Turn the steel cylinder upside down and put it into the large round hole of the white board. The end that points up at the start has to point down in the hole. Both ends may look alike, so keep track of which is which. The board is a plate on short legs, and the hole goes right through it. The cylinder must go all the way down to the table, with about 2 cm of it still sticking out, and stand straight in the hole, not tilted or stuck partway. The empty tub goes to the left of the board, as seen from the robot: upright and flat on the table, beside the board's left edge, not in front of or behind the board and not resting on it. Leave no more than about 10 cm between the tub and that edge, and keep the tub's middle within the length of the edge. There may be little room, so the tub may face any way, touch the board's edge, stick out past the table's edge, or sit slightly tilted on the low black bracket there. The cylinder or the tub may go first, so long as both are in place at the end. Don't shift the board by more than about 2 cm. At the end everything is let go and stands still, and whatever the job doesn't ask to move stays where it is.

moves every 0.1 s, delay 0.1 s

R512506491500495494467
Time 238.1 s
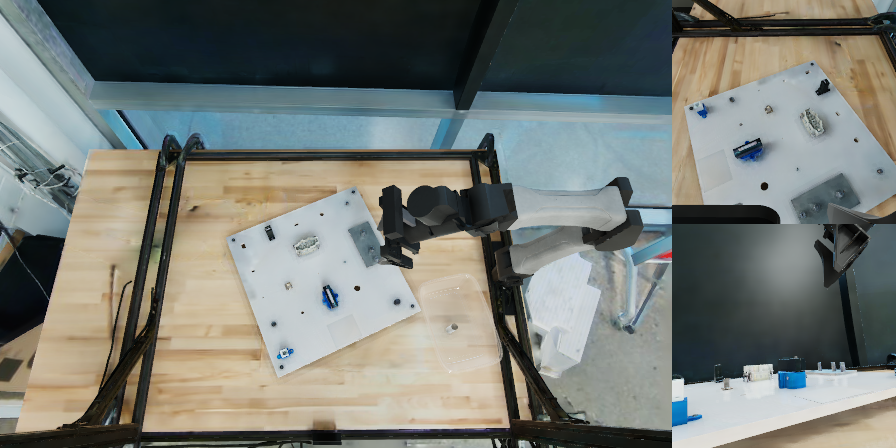C566 R526708327425566502502500600074

R523511483501490488466
R524511484501491488479
R531516480501488484500
R537521478502487481507
R533519482502489483500
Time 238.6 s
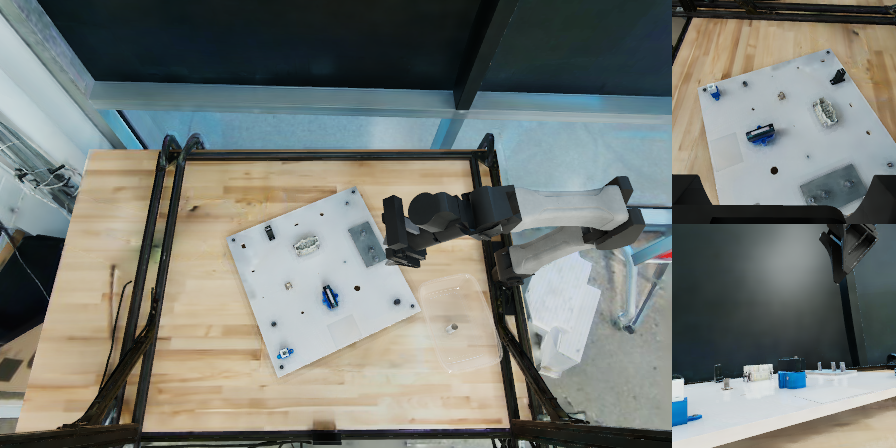C566 R532710321432573495491499600038

R536520480503488481500
R539521480504487479500
R533518484504489482500
R535522483505489480500
R538525482506488478500
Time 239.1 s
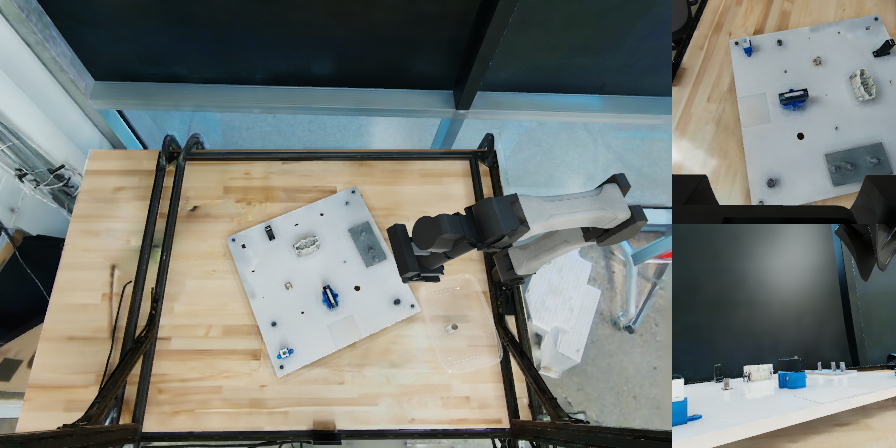C566 R541713313444582488478499597039

R532521486506490481500
R534522486507489481500
R537522486508489480500
R530519489507491483500
R533522488509490482500
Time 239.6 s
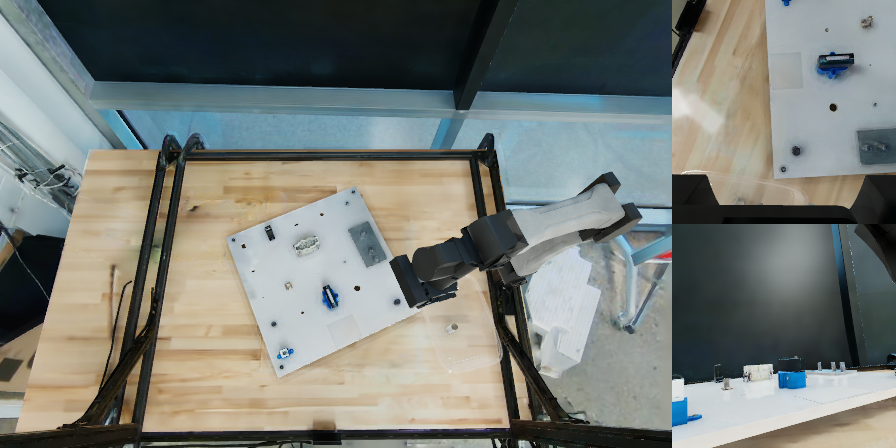C566 R552719304463592484462500593039

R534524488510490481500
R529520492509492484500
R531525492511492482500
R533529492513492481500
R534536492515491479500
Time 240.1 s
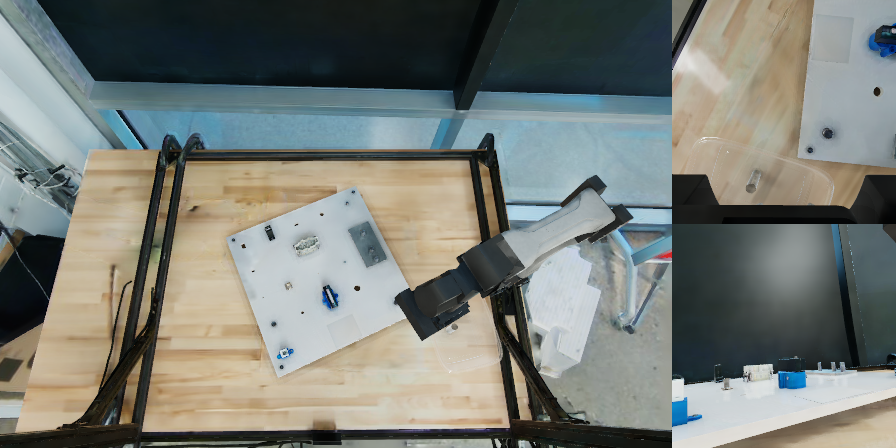C566 R561725296481597488448501585039

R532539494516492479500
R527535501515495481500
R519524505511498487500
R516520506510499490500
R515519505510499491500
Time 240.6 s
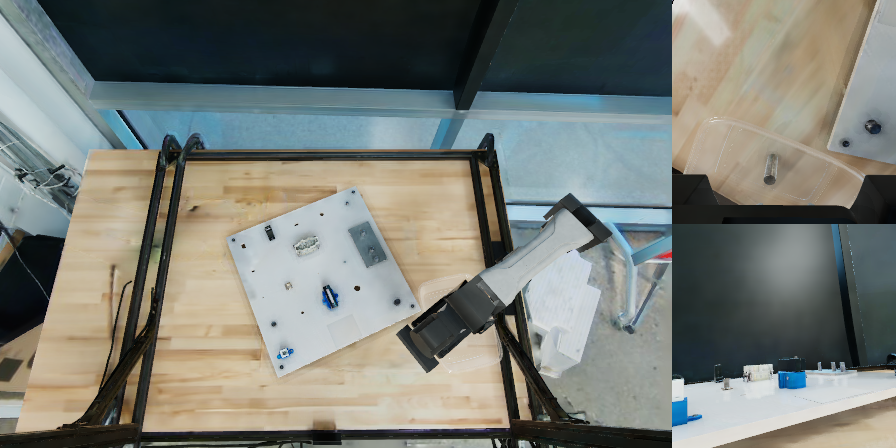C566 R567735292498600497440502580039

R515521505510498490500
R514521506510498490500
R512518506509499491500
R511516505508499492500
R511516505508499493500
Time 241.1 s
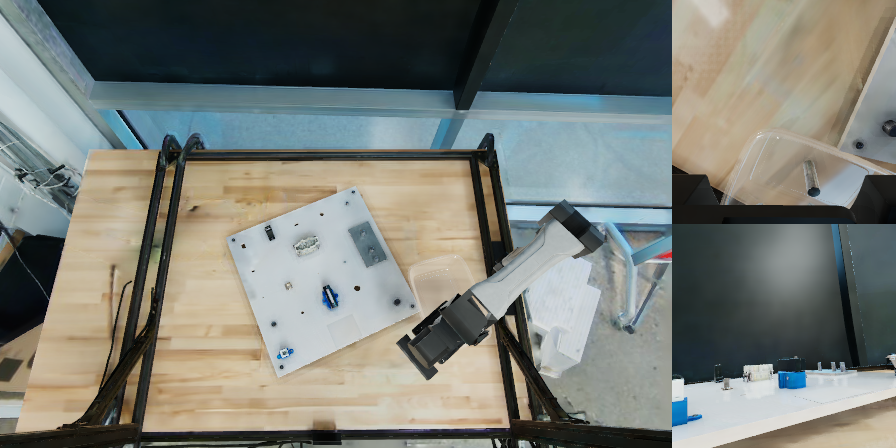C566 R570739291505600502437501578039

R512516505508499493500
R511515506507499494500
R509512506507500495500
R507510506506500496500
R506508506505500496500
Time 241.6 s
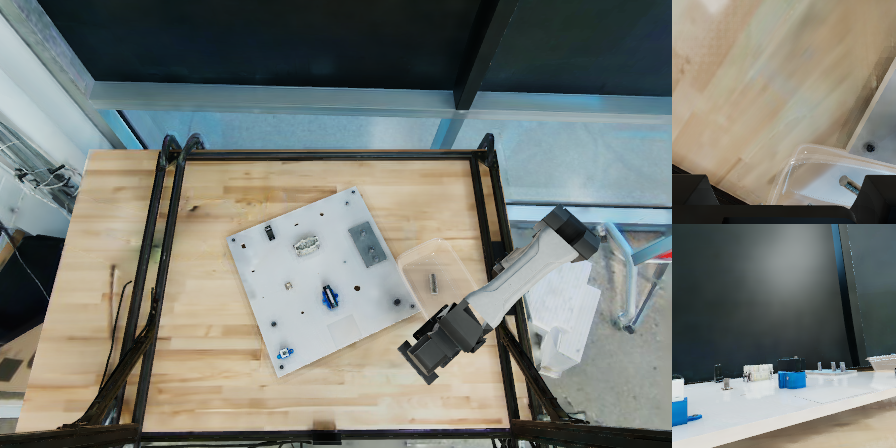C566 R571741291509599505436501577039

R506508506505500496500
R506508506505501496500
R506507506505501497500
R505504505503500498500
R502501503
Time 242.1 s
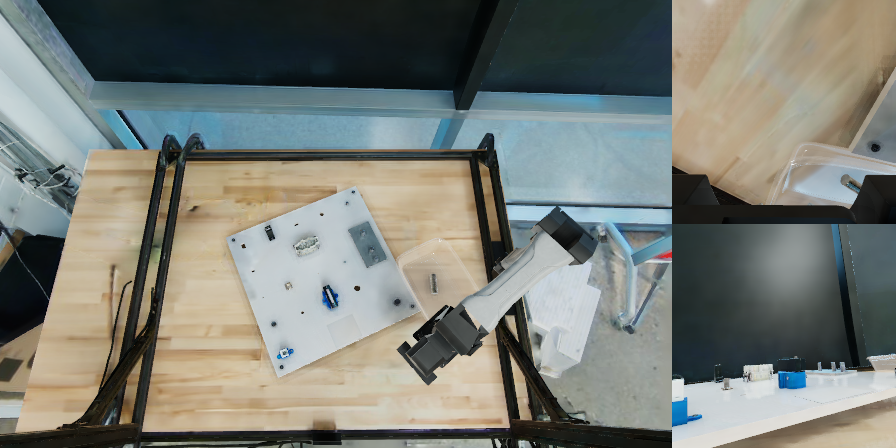C566 R572743292512599509436501577039

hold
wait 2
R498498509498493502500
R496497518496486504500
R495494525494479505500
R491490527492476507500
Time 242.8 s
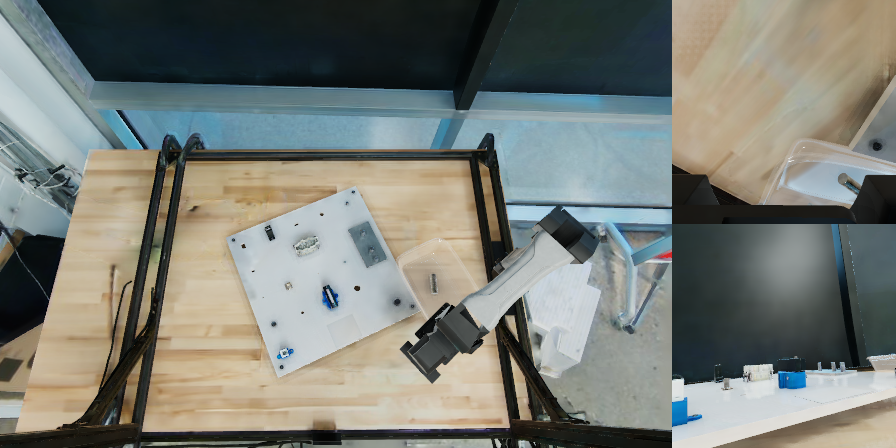C566 R574744295512599510431501572039

R488490526491474508500
R488494526491473507500
R489497526491472506500
R489499526490471506500
R489501524489471505500
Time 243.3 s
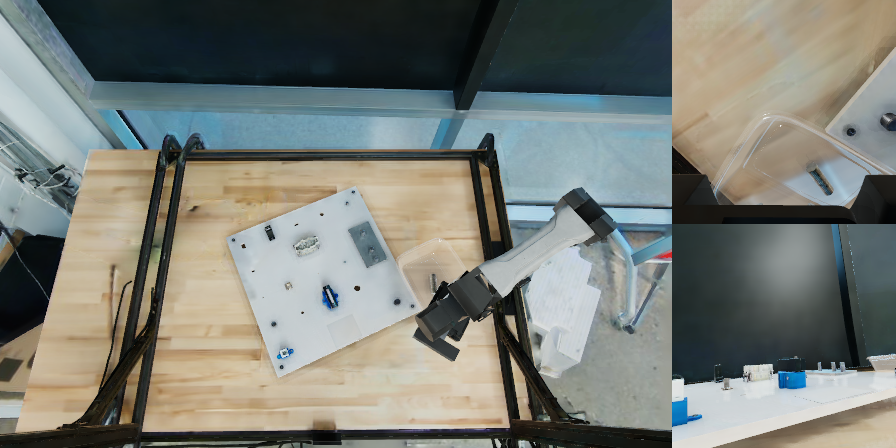C566 R572742307504600504414501551039

R489502522488470505500
R490504518489471504500
R491504514489473504500
R491504510490476503500
R492502504492482503500
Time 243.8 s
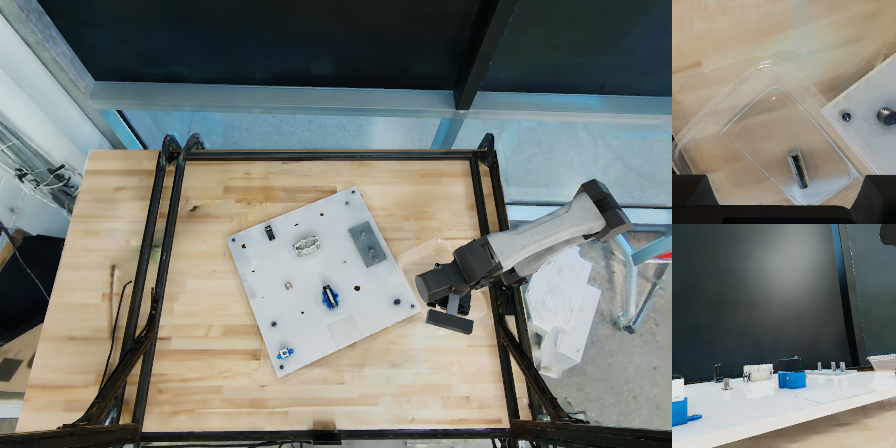C566 R571744318502600495403503525039

R493501502492484503500
R494501501493486503500
R495500503493488503500
R495500503493489503500
R495500504493489503500
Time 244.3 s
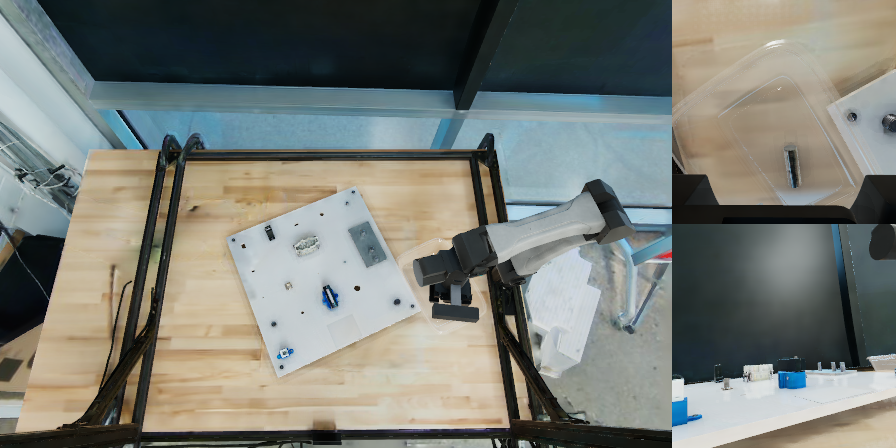C566 R569746322503599489401504509039

R496501504493489503500
R497500501494491503500
R498499498495493503500
R498497496496495503500
R498497496497497502500
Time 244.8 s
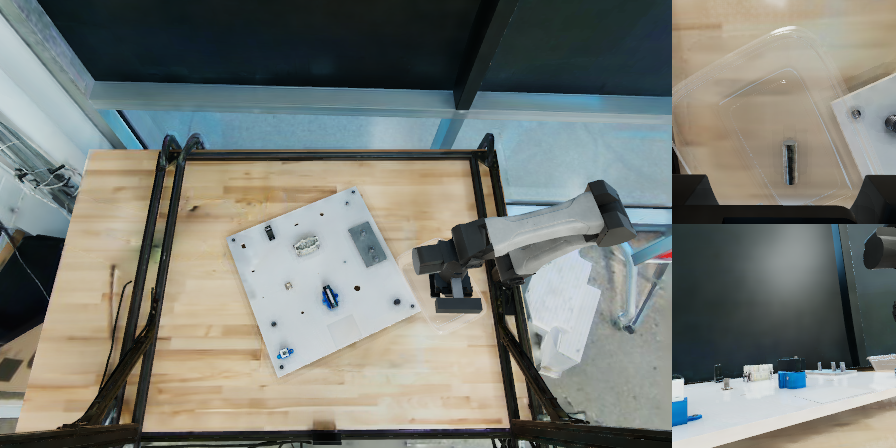C566 R569747324504599486400504502039

R498497496497498502500
R499497496497499502500
R499498497497499502500
R499498498
hold
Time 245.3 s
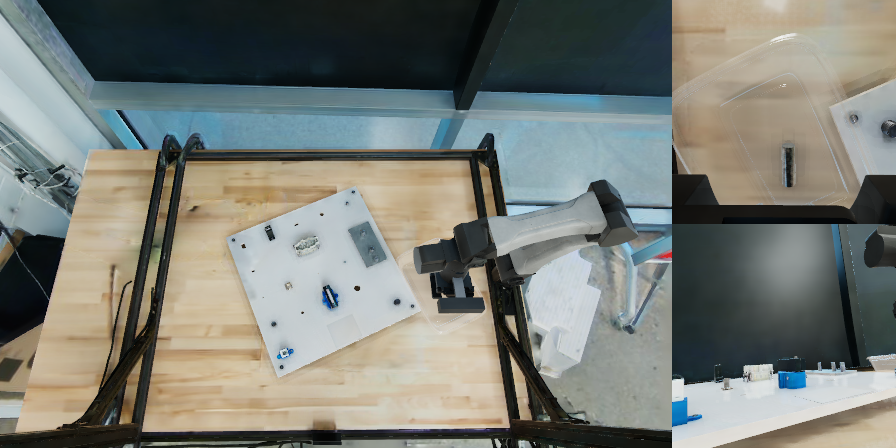C566 R568746323502599483400502499039

hold
hold
hold
R498514498501500500494
R497525496501500500494
R497526495
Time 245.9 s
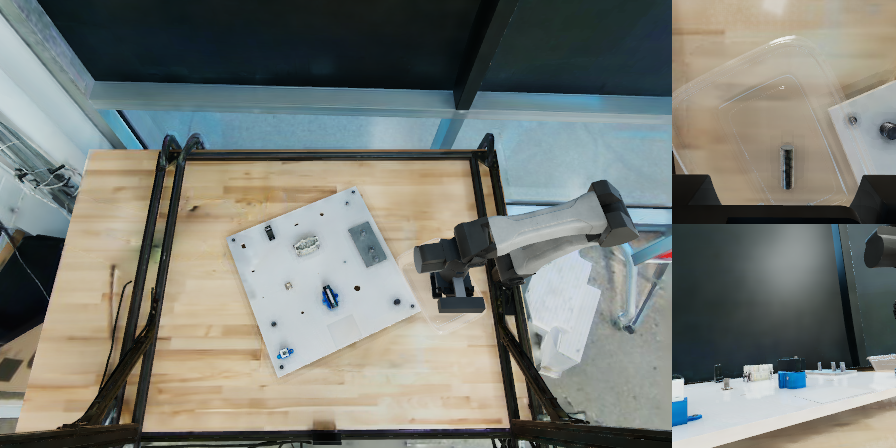C566 R569749323502598483400502499027

R495525495500501500505
R492521495
R493518496
R495516496
R495514496
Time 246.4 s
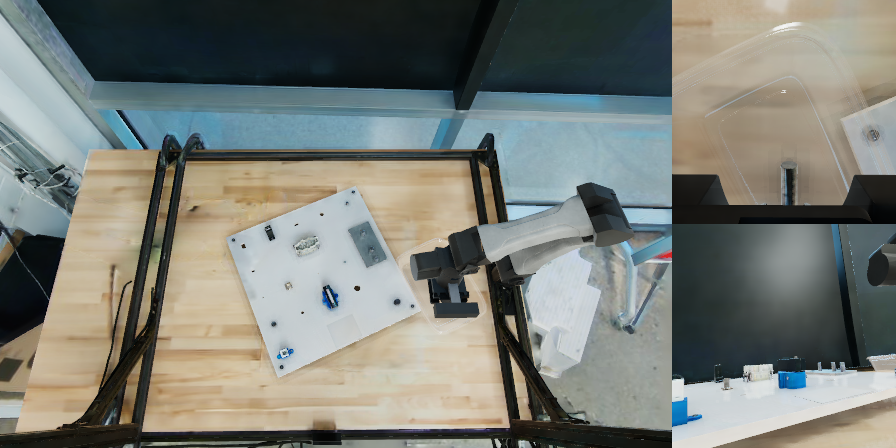C566 R568756322503598483400503499032

R497514496
R498510496
R498509496
R498510497
R500512497
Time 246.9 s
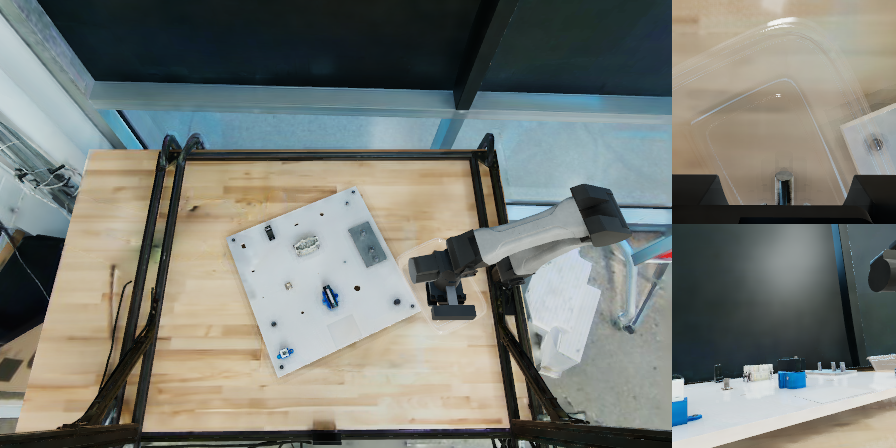C566 R567760321501598483400501499032

R501513497
R500509497
R499506497
R499503498
R501503498
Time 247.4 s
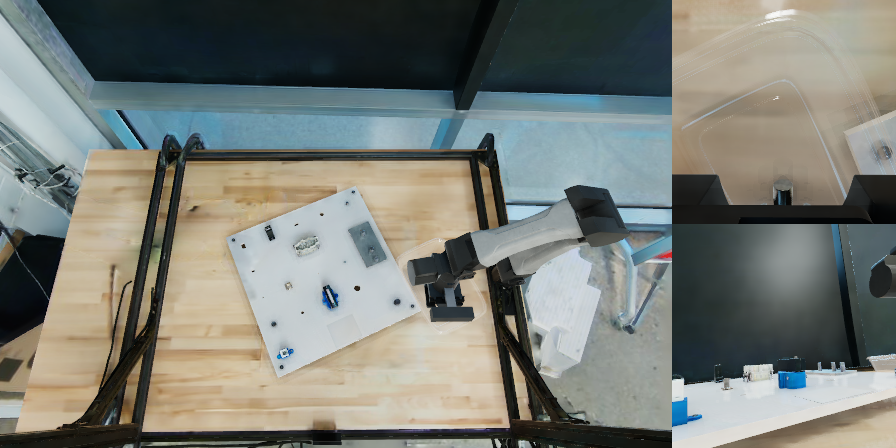C566 R567762321501598483400501499032

R501503498
R501503498
R501503499
R501502499
R501502500
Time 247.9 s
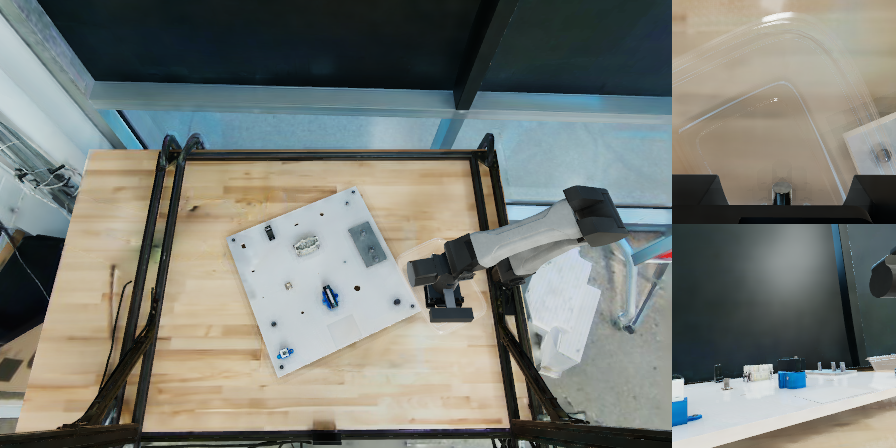C566 R567763321501598483400501500032

R501502500
R501502499
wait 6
R501502500500500499469
R501501500500500499469
R502502500500500499480
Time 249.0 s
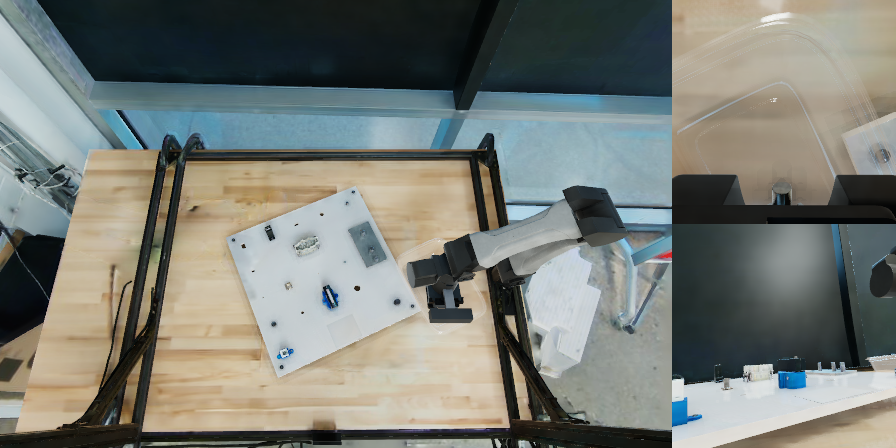C566 R567763321501599483400502500014

R501502500500500500488
R501502500500500500488
R501502500500500500488
R501502500
R501502500
hold
hold
R501502500
R501502500
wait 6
R501502500
R501480500
R501458500500502500490
R499438495500506500490
R494424490500509502490
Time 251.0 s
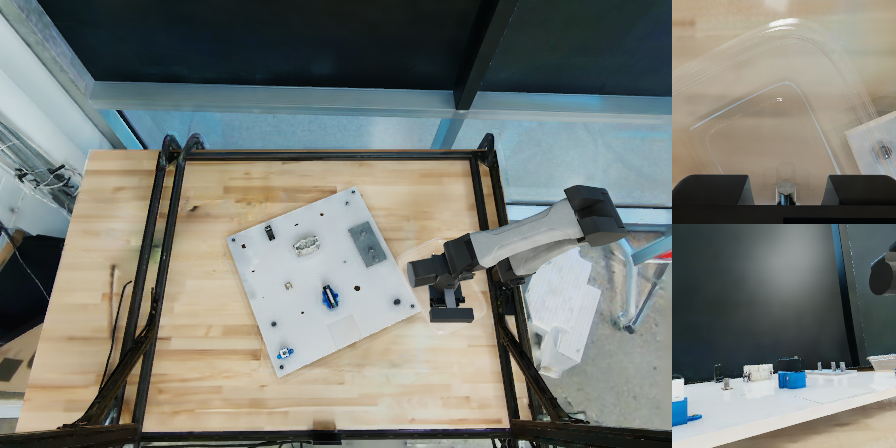C566 R568759320503599483400504502014

R494437480501515501490
R499456473503520498490
R505474478504520496490
R501483477505523496490
R494485475506526498490
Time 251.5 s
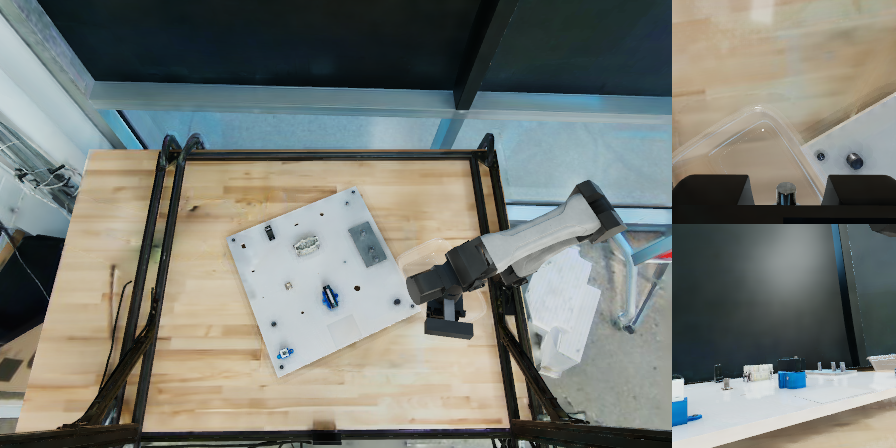C566 R563742309500598483401503515014

R489485478505523501490
R486486473504524502490
R484487471504526503490
R484487475504522504490
R483488471504523504490
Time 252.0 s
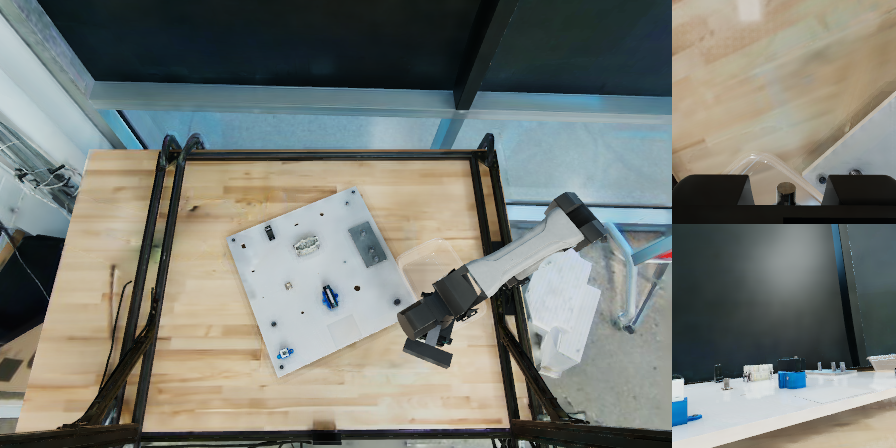C566 R559741295501599489409506542014

R483489470504525504490
R483489474503522503490
R485494472503522503490
R485497471504524502490
R485497475504521502490
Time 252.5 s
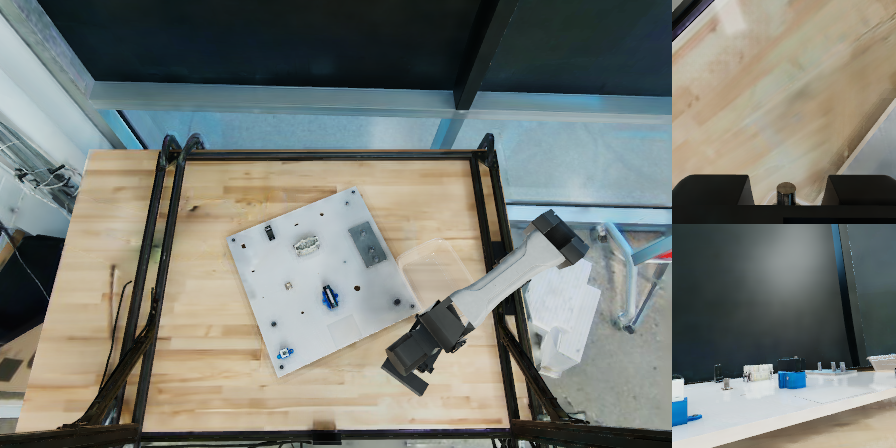C566 R555743284500600493421504561014

R488508481503518502490
R491518490503515502490
R491520493503512502490
R493524496503509502490
R494523498502506503490
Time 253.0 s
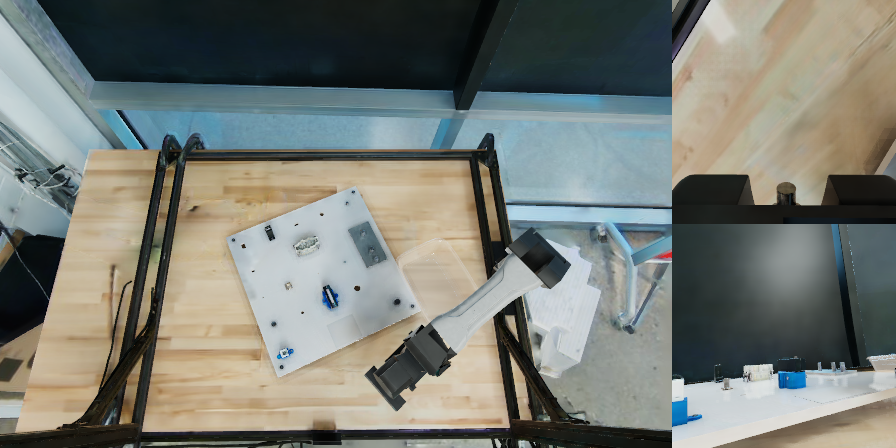C566 R552751277502600497434503575014

R494519500501504503490
R492514500501503504490
R491510499501502504490
R491507500501501504490
R492506501501501504490
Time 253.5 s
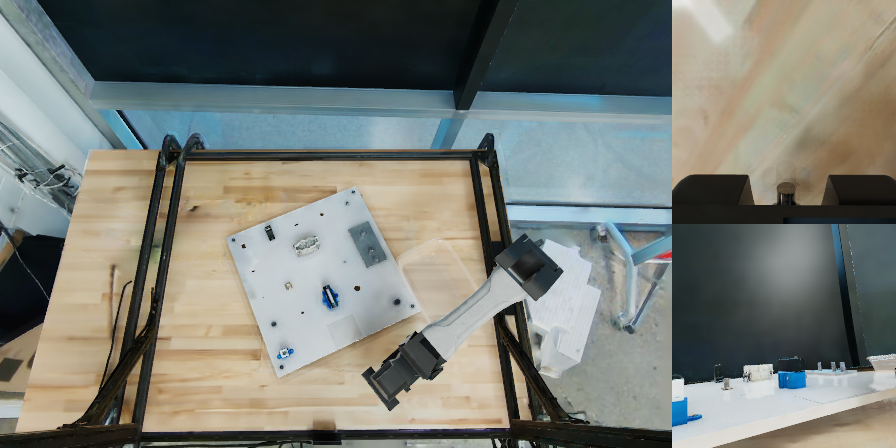C566 R552761276502600498438503578014

R494502502501500504490
R494501502501500503490
R494502502501500503490
R494504502501500503490
R494507502501500503490
R494507502501500503490
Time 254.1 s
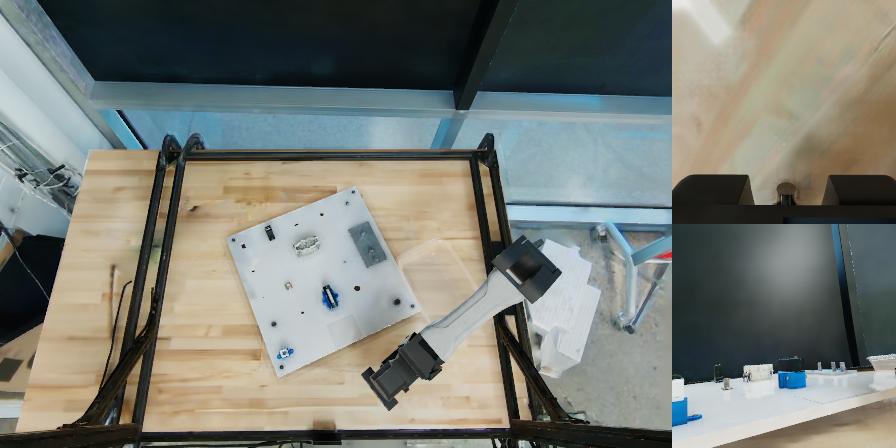C566 R552763276502600498438503578014

R494506502501500503490
R493505501501500503490
R493504501501500503490
R493504501501500503490
R493504501501500503490
R493503501501500503490
R493503501501500503490
R494503501
R494503501
R494503501
R494503501
R494503501
R494501501501500503522
R494500501501500503522
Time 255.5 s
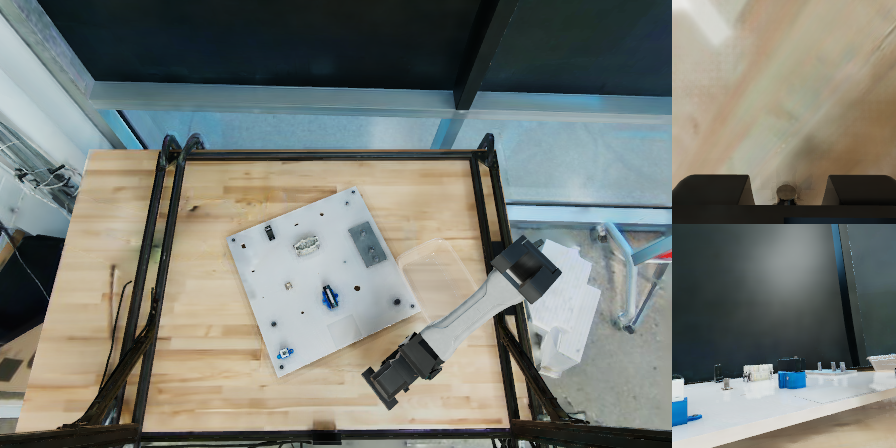C566 R552763277501600498438502579014

R494496501506500497520
R491492505511499492500
R489489505515500487500
R489487504515500486500
R487486502514500487500
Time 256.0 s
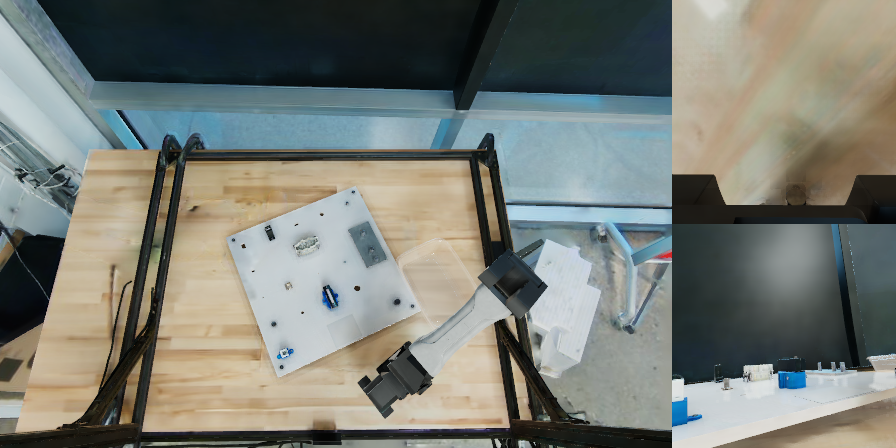C566 R553763275514599508438502579034

R487486502513499487500
R491486503510499490500
R495486505506499494500
R497486505503499498500
R496487504
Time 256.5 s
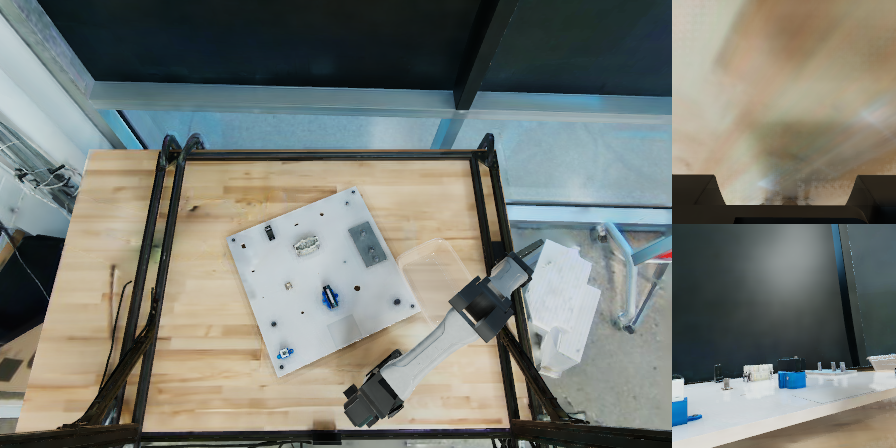C566 R550763274528594521439501579034

R496487504
R496487504
R498488504
R501491504
R503494503
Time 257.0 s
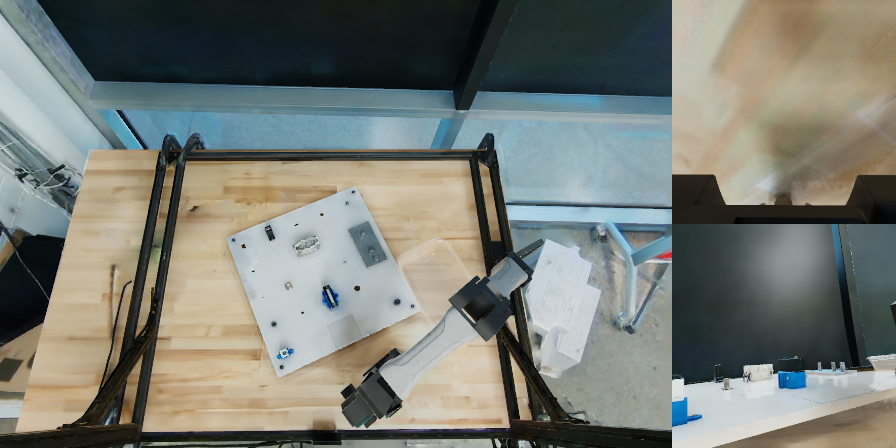C566 R548761274527594522438499579034

R502495501
R501497499
R500498498
R499498498
R499498498
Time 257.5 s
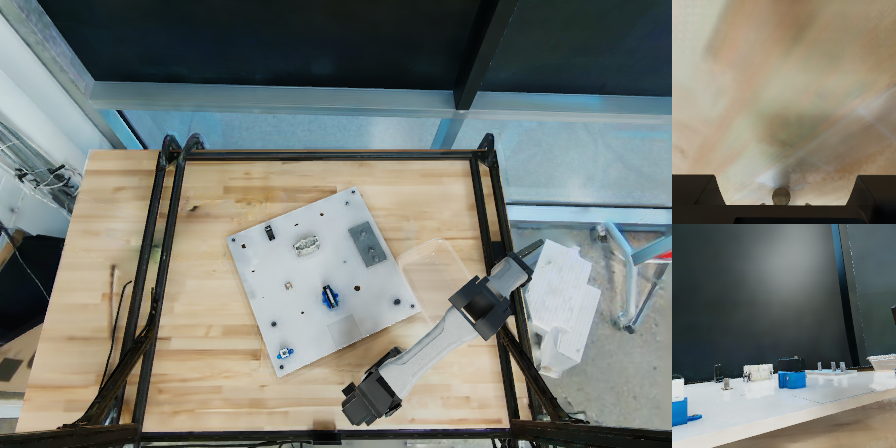C566 R549760275528593523438499578034

R499499498
R499499498
R499499498
R499499498
R499499498
R499499498
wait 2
R501502499
R502505499
R502506500
R504508501
R505509502
R505509502
R504506501
